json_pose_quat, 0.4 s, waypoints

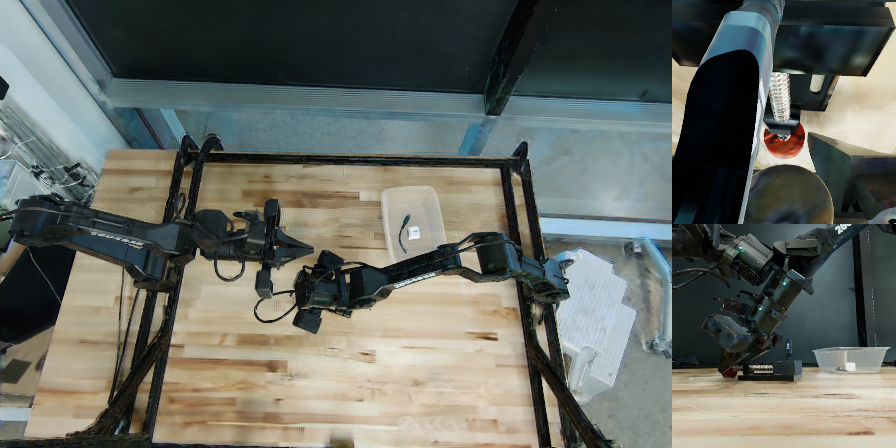R 566 13 27, 58 -28 -76, 32 94 -10, 44. Camera 471 300 1057, 2 -41 -91, -100 -3 -1
{"arm": {"position": [0.566, 0.013, 0.027], "rotation": [0.329, 0.137, 0.929, -0.103], "gripper": 0.044}}

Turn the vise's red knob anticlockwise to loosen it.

{"arm": {"position": [0.566, 0.015, 0.026], "rotation": [0.295, 0.084, 0.919, -0.247], "gripper": 0.042}}
